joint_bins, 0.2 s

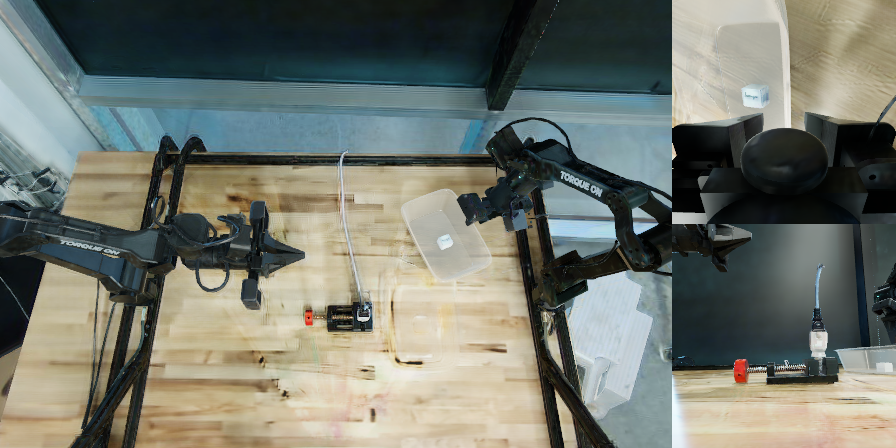R joints -63 79 46 -54 -22 -174, 156 -167 77, 35 14 -92, -86 -33 -38, 38. Camera 472 299 1040, 1 -42 -91, -100 -2 0

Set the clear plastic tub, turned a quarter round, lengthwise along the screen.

131 131 123 137 128 129 117
